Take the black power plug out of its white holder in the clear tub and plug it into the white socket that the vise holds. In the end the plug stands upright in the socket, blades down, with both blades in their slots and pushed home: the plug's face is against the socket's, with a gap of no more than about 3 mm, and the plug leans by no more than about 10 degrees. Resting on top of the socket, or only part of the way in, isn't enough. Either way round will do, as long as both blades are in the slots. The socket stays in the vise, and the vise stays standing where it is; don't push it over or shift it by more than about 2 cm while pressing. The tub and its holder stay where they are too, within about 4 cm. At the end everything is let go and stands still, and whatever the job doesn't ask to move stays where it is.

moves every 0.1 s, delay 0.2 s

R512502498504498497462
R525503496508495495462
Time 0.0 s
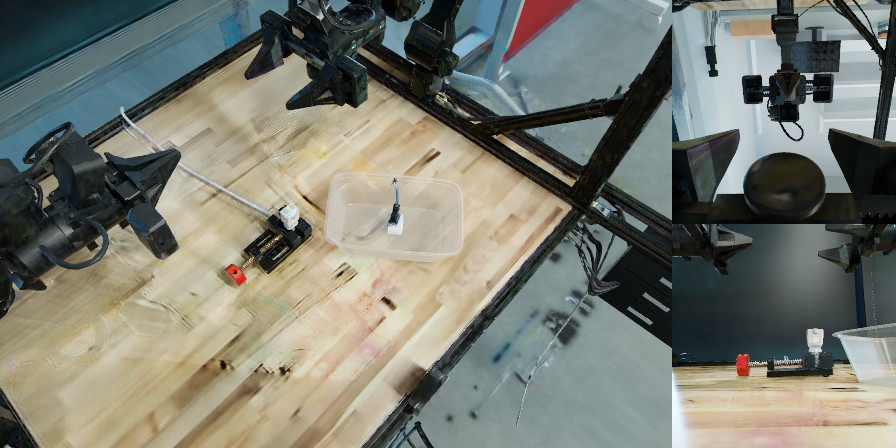C557 R480619382429506430570497429080

R534506494511494493474
R535508494512494493493
R527507496510496494500
R527509497510495494500
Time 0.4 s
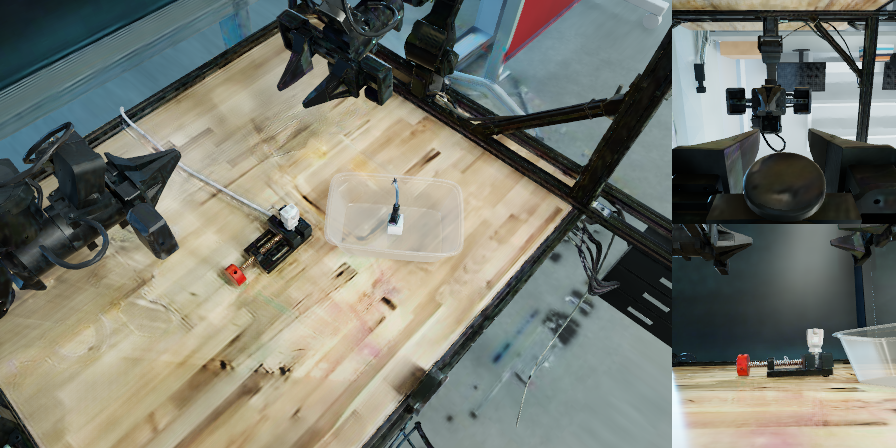C557 R492621380436522426576501435043

R531510496511494493500
R527510496509495494500
R526512497509496494500
R530515496511495493500
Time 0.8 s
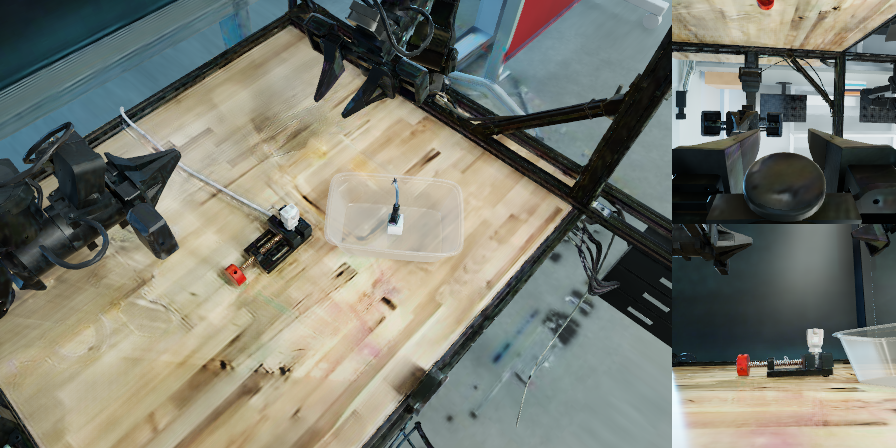C557 R503624378444537426580503441043

R525513496509495494500
R523516497509495494500
R526521496511494493500
R523518497510495494500
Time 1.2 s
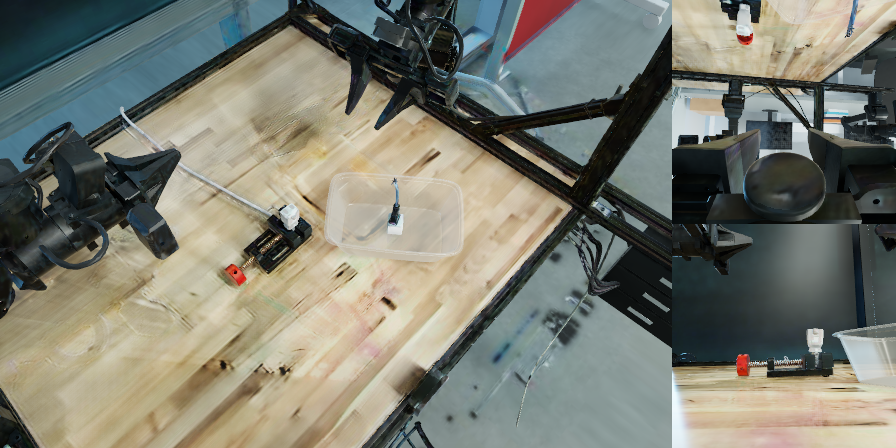C557 R513629377452550428584504447043

R519521498509495494500
R520526497510494494500
R517525498510495494500
R513527498510496494500
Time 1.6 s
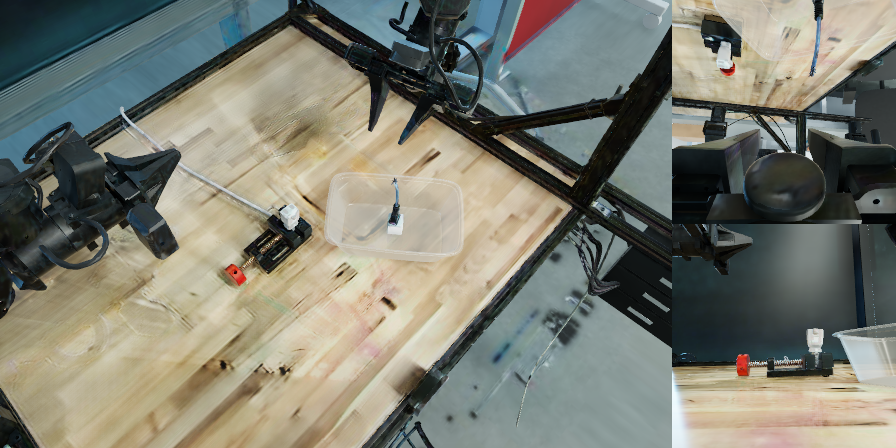C557 R522638376463564433589503454043

R511532497511495493500
R510527498509495494500
R507527498507496496500
R504528497506497497500
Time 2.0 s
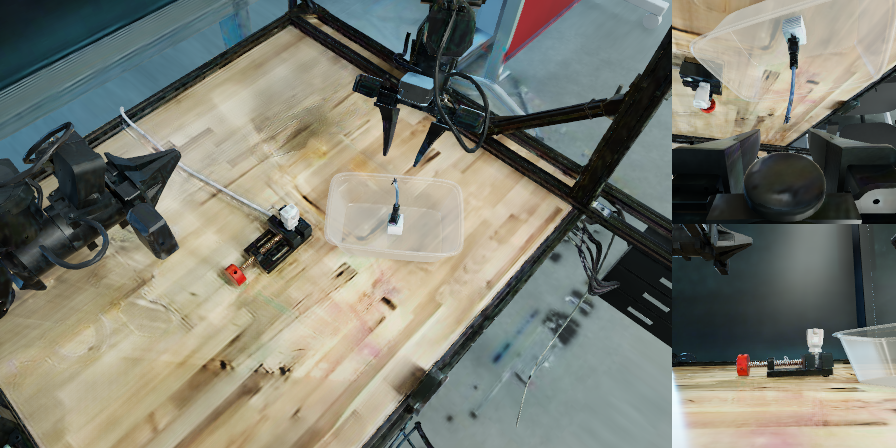C557 R527649376473576441592501460043

R503528497506497496500
R502519497504498497500
R501516497
R500514498
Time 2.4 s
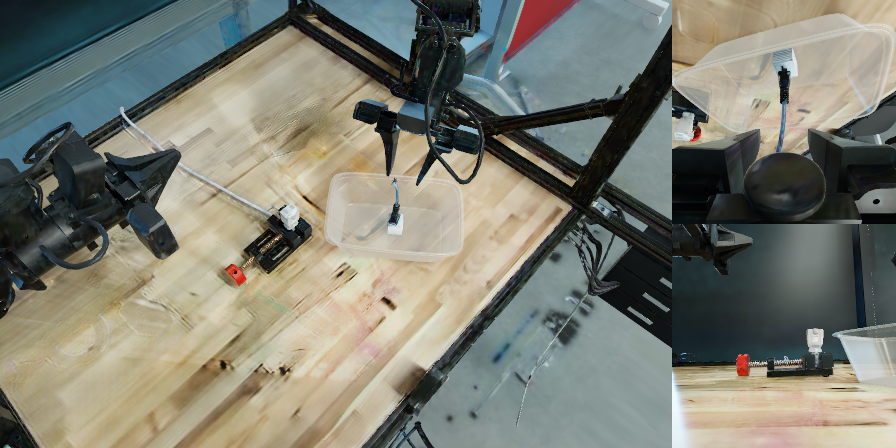C557 R528659375478581445593500463043

R499513498
R500510499
R500508498
R500507499
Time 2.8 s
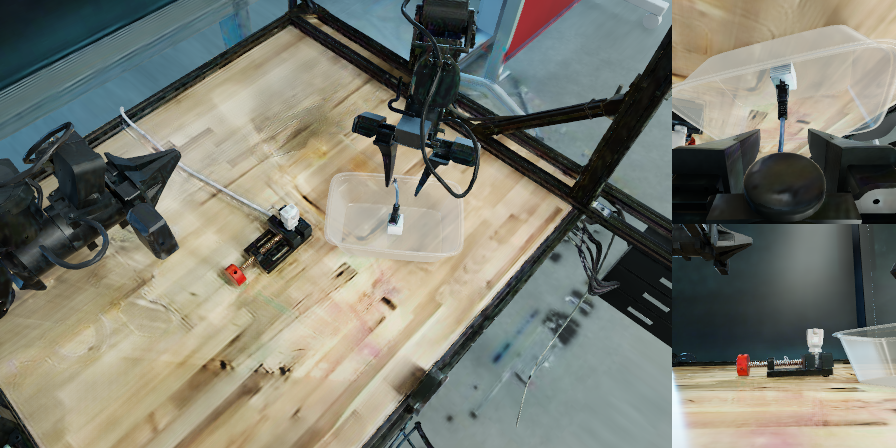C557 R528663374478581446593500463043

R500507499
R500507499
R500507499
R500504499
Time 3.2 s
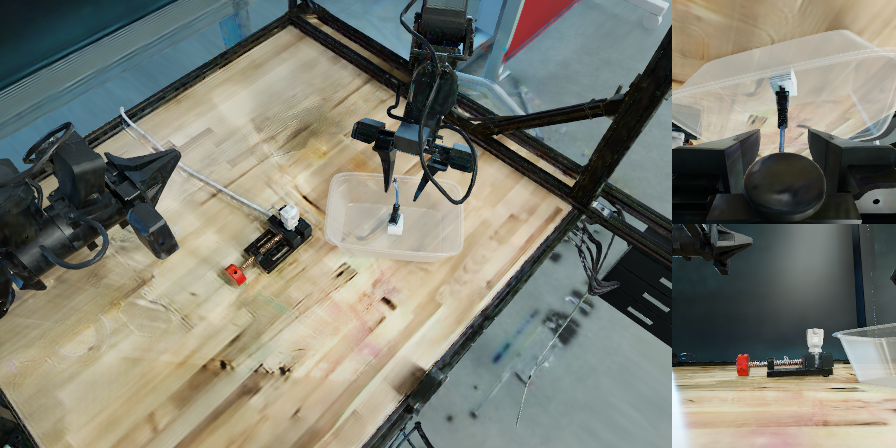C557 R527666373478581446593500463043

R500502500
hold
hold
hold
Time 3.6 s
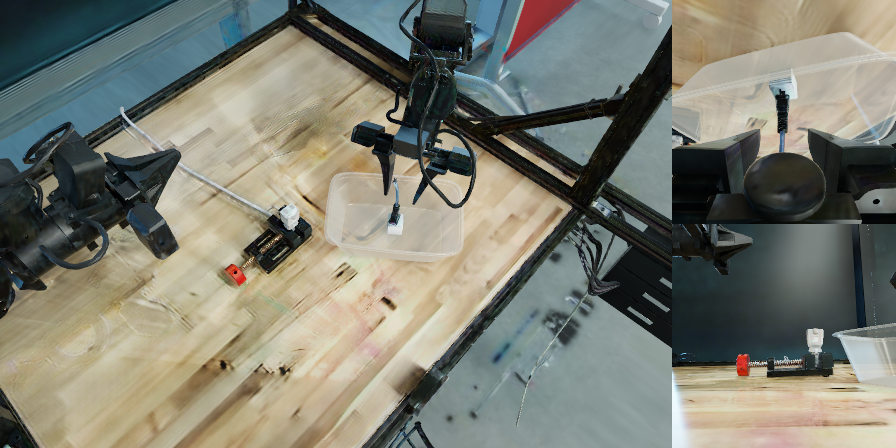C557 R527667373478581446593500463043

R499508497
R497513494
R497513493
R498510495
R499506497
R499505497
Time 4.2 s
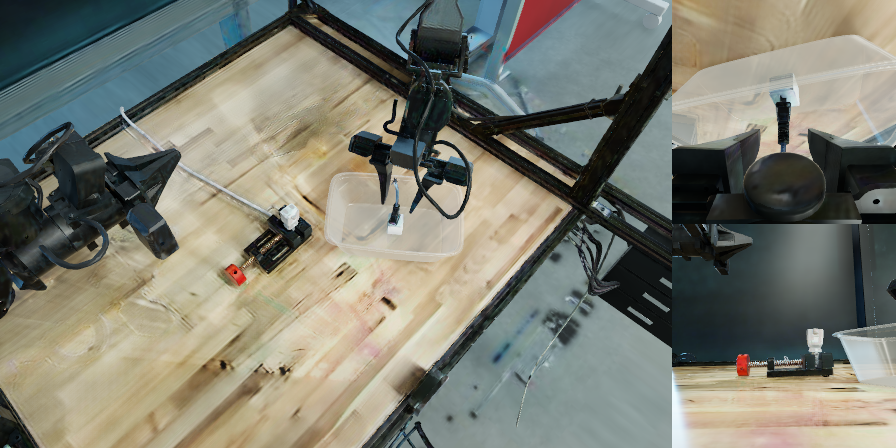C557 R526671371478581446593500463043

R499506497
R499506497
R500506497
R499506498
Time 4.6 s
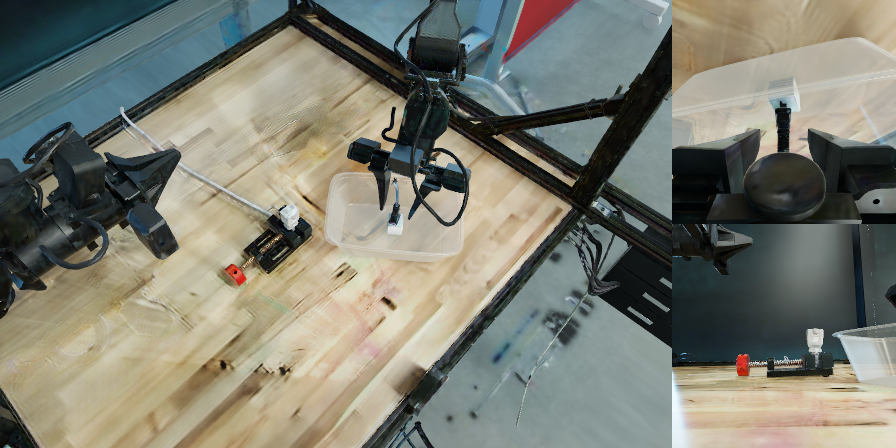C557 R526674370478581446593500463043

R499505497
R499503499
hold
hold
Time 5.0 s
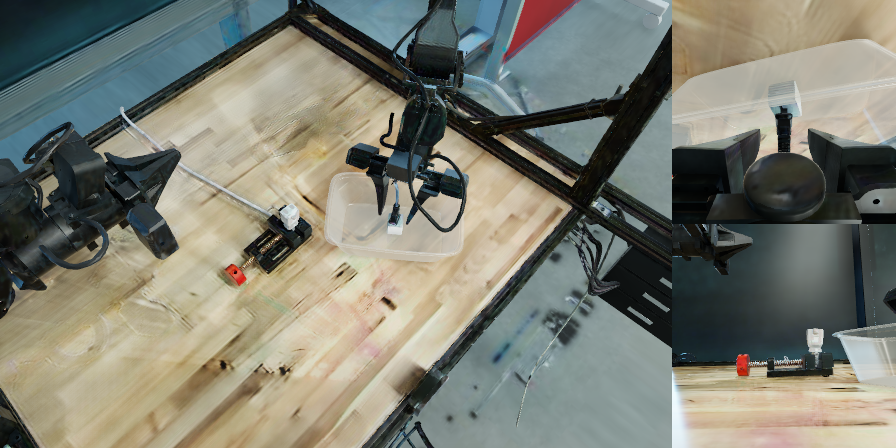C557 R525675369478581446593500463043

hold
hold
R500500500500500500460
R501500499500500500460
R500500500500500500471
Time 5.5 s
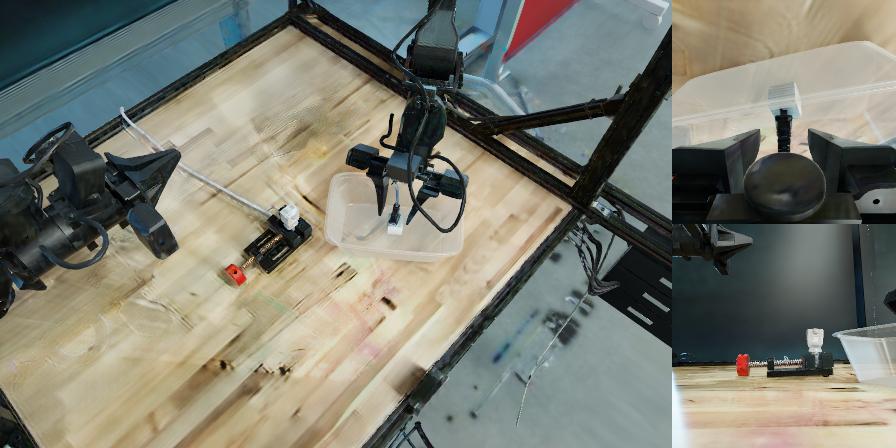C557 R525675369478581446593500463030

R500500500500500500489
R500500500500500500489
R500500500500500500489
R500498500
R500496500
R500493499
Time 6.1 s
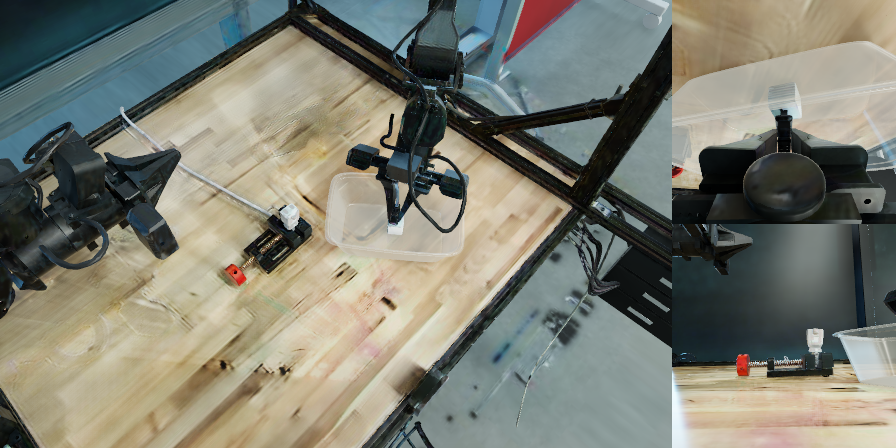C557 R525675369478581446593500463012

R500491500
R500486500
R500483500
R498475499
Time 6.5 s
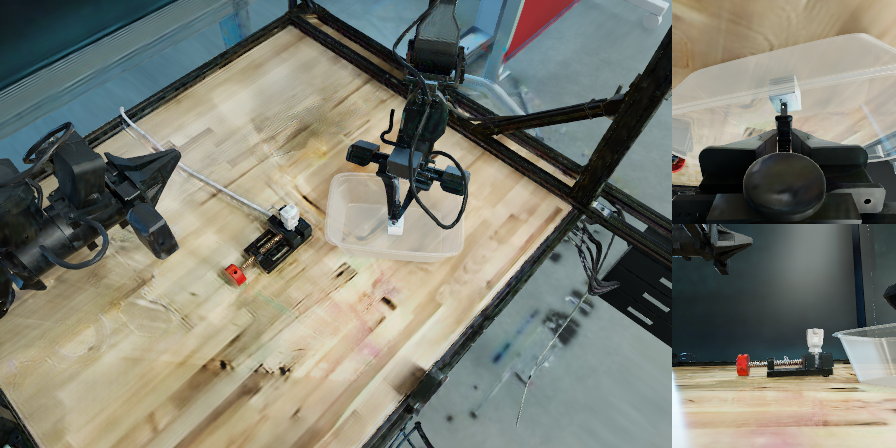C557 R525672369478581446593500463012

R498470499500502500490
R489462499500506500490
R480459499500510500490
R471467499500511500490
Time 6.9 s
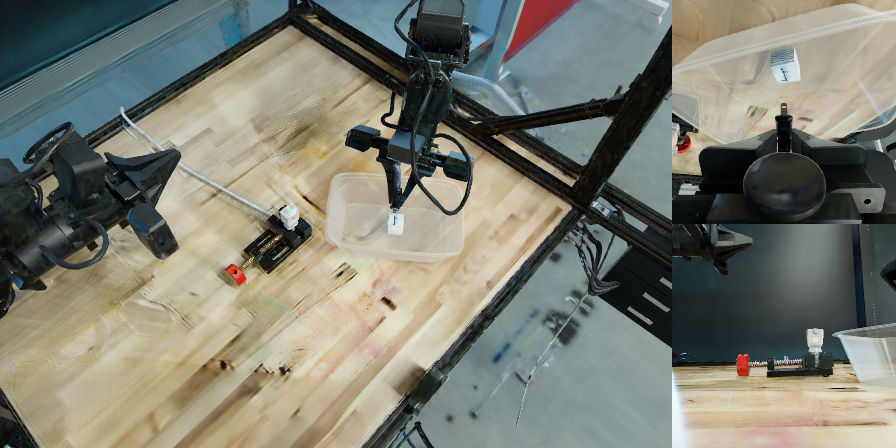C557 R524660369477581447592500461012

R467479498500510500490
R465486499500509500490
R478490499500506500490
R477496499500506501490
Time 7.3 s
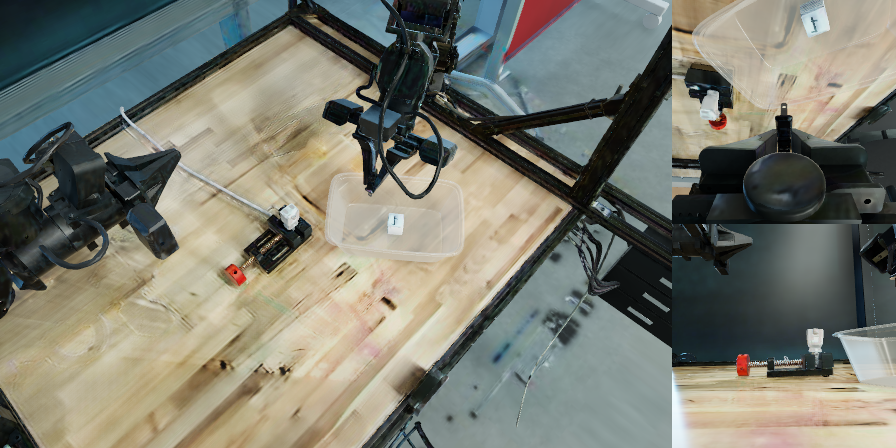C557 R510650368469581451584500446012

R470499498500507500490
R461499498500509500490
R474499498500506501490
R477504498500505500490
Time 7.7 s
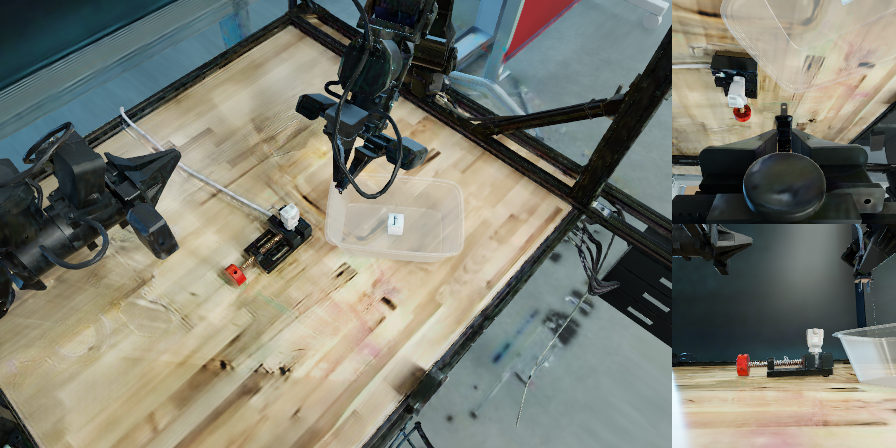C557 R500649367464581454579500439012

R474508498500505500490
R472507499500505500490
R479506499500504500490
R484504499500503500490
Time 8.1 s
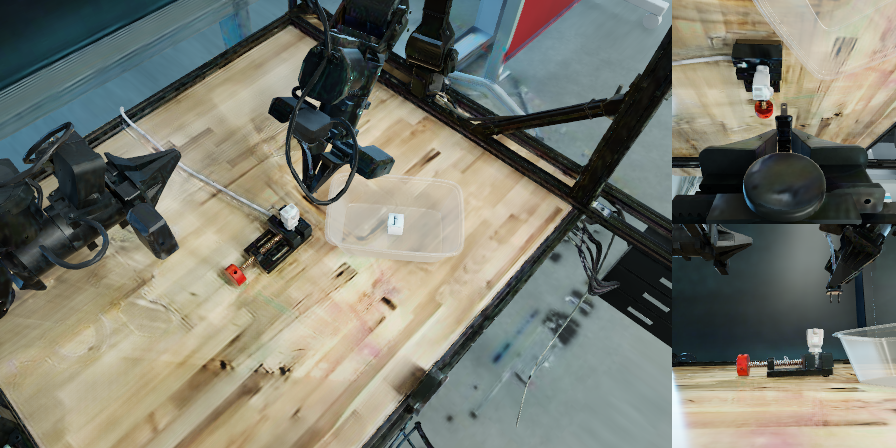C557 R490651366461581457575500434012

R489507499
R493508499
R495508499
R496507500
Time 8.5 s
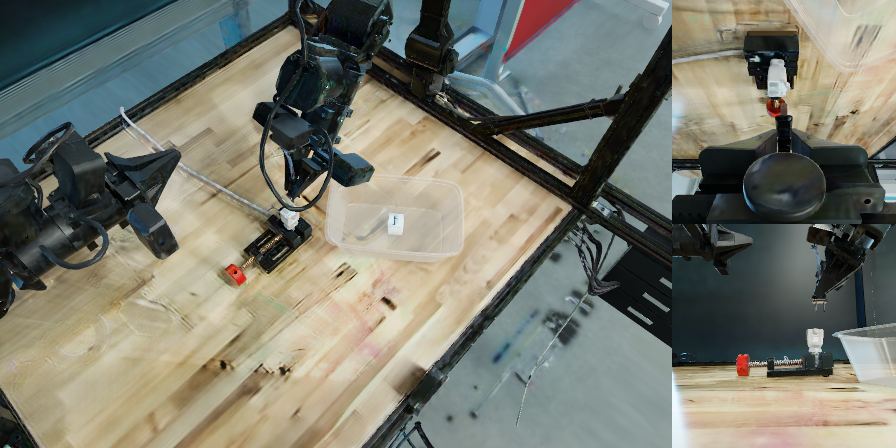C557 R486654366460581457573500432012

R496506500
R497505499
R497506500
R497506500
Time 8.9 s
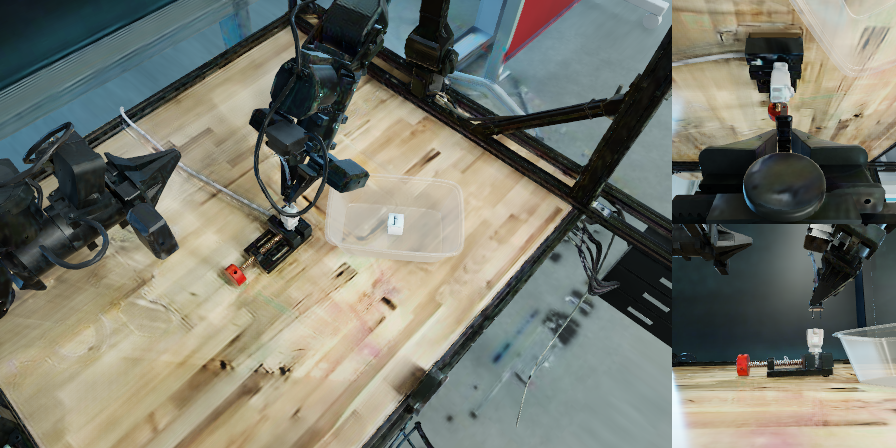C557 R484656366460581458573500432012

R497504500
R499502500
hold
hold
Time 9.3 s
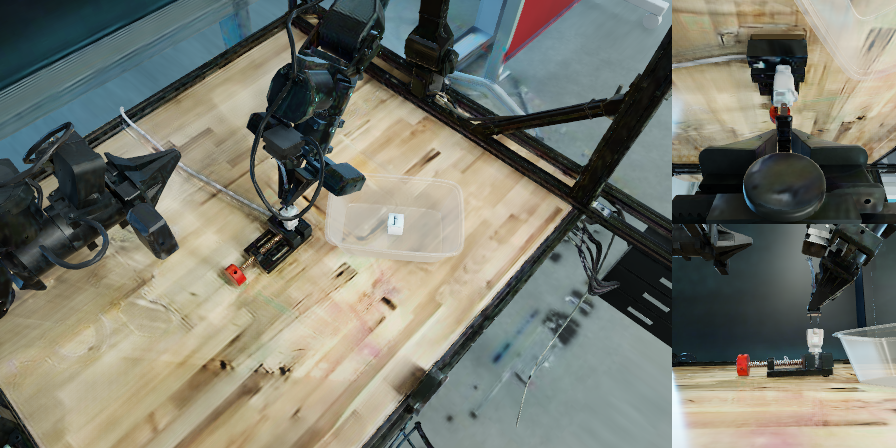C557 R483658366460581458573500432012

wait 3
R499502500
R499504501
R500505501
R500505501
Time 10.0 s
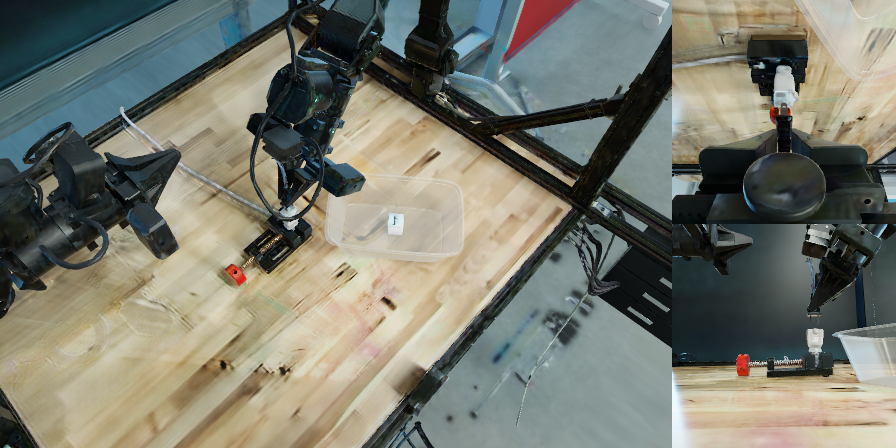C557 R483659366460581457573500432012

R500505500
R500506500
R500506500
R500504500
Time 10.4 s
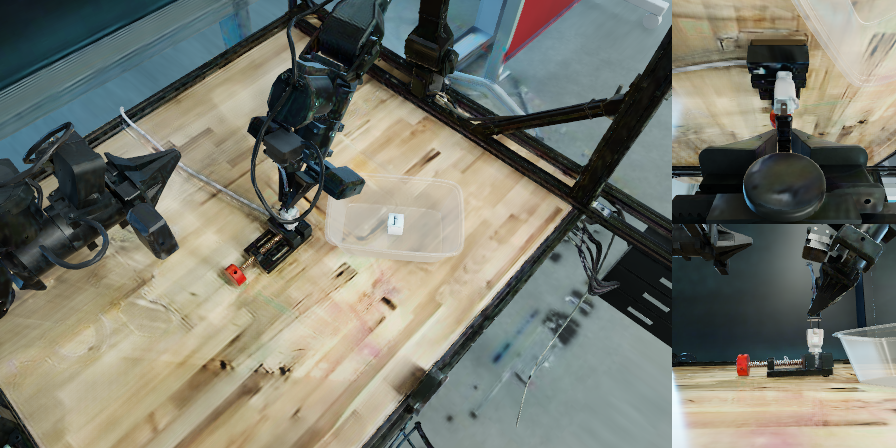C557 R483661366460581457573500432012

R500504500
R500506500
R500507501
R500505500
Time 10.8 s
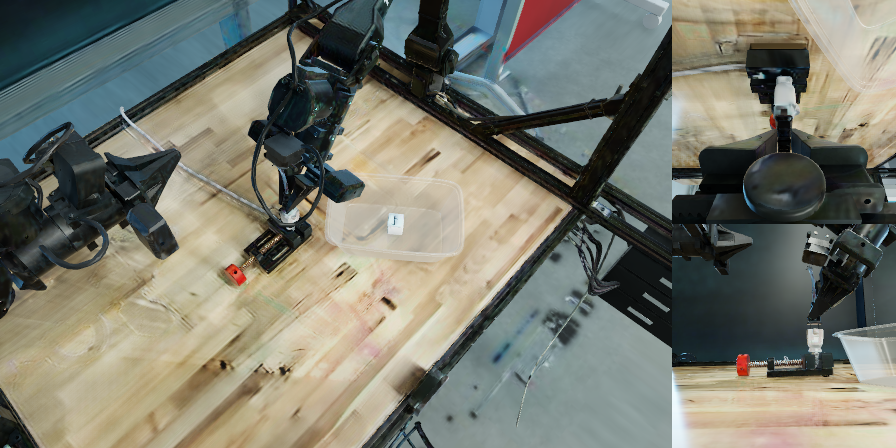C557 R483662366460581457573500432012

R501507501
R501507501
R500505501
R500500500
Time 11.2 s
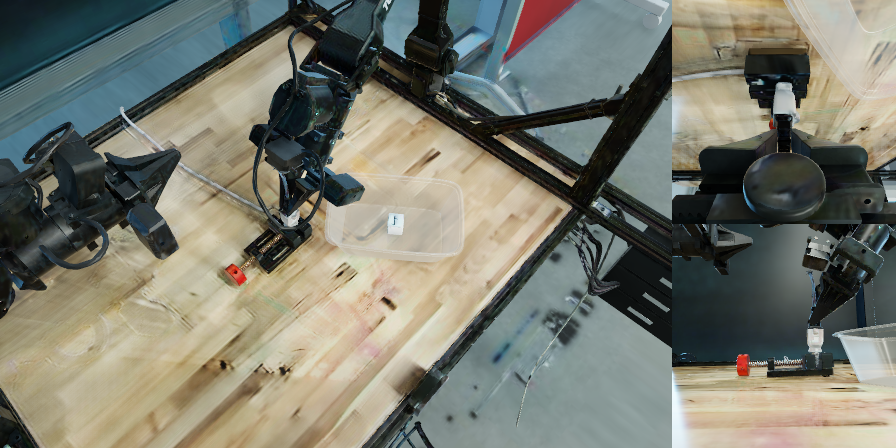C557 R483664366460581457573500432012

hold
hold
hold
hold
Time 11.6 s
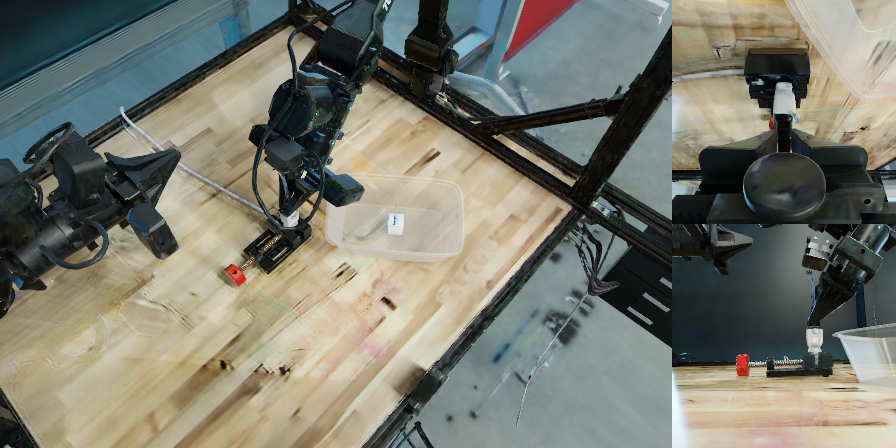C557 R483664366460581457573500432012

R500501500500500500525
R500501500499500500525
R500501500500500500520
hold
R500498499
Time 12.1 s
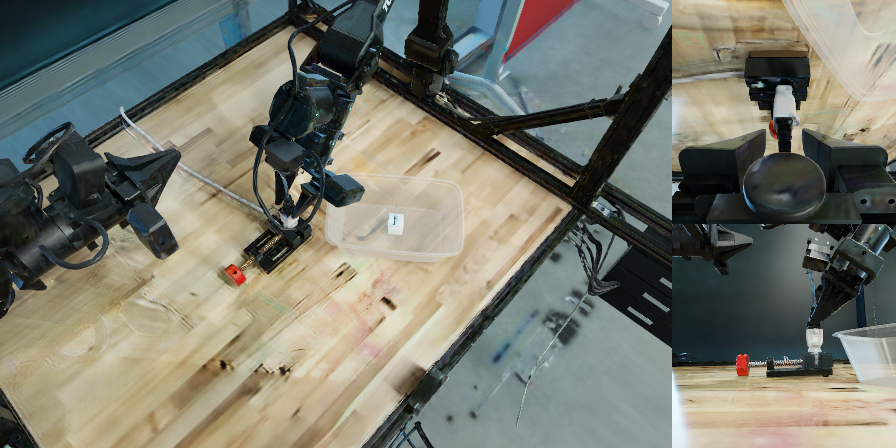C557 R483665366460581457573500432035

hold
hold
R506488507
R512478513
R519471521
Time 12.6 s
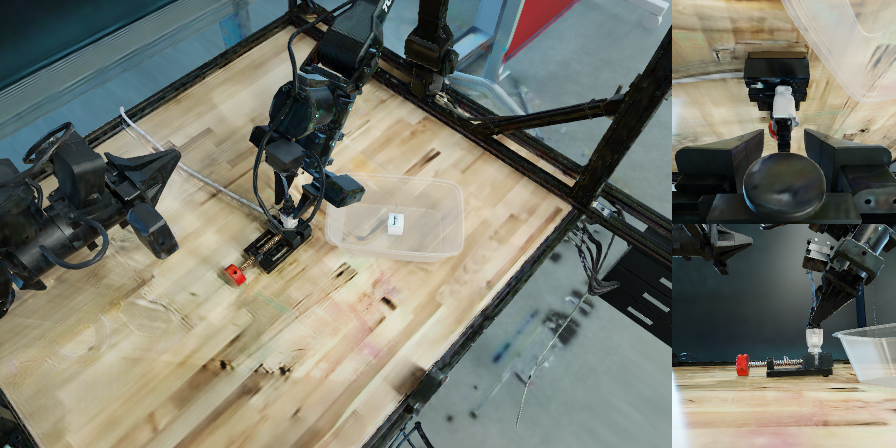C557 R484663367461581457574500432036

R523468525
R523471524
R520477522
R511488513
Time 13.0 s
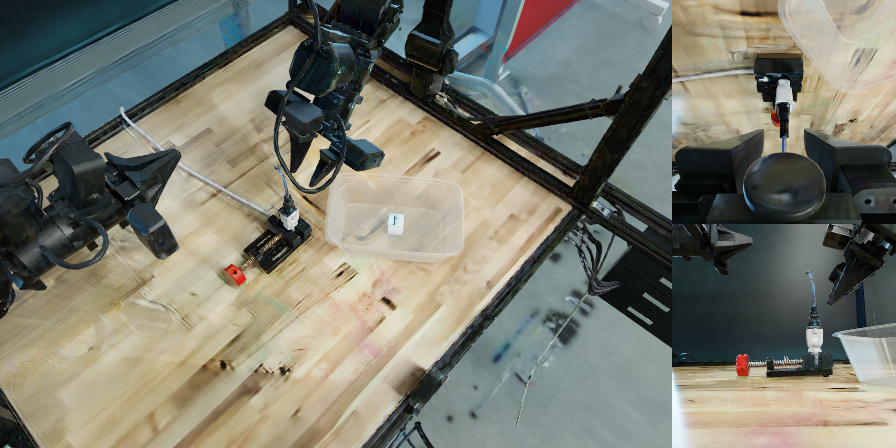C557 R492651375460581457574500432036

R504497505
hold
hold
hold
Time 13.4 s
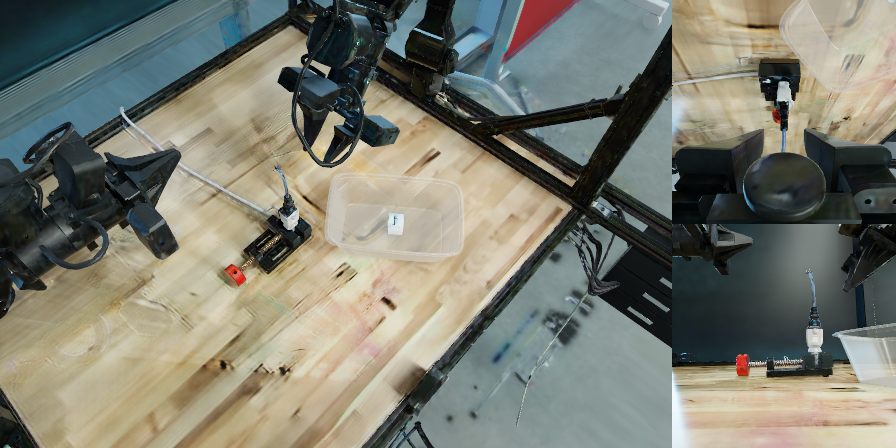C557 R495648379460581457574500432036

hold
hold
hold
hold
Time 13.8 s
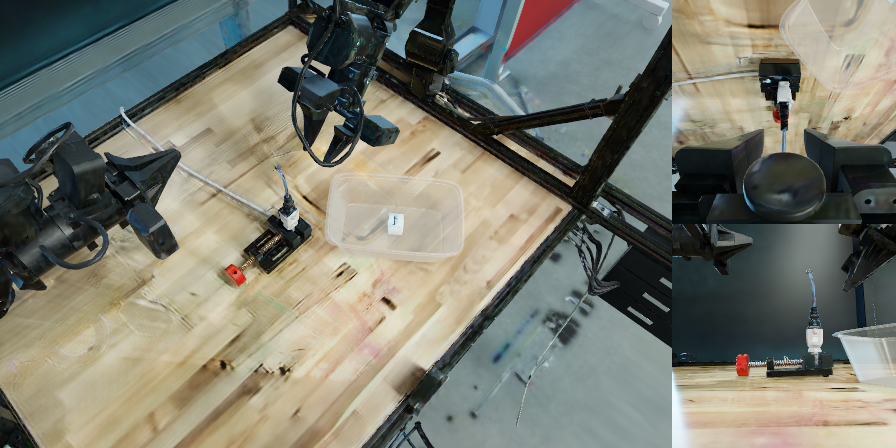C557 R495648379460581457574500432036

hold
hold
hold
hold
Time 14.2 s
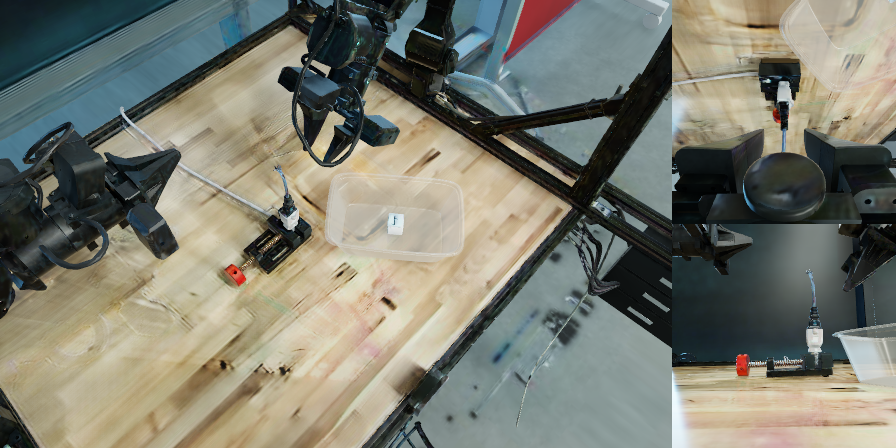C557 R495648379460581457574500432036

hold
hold
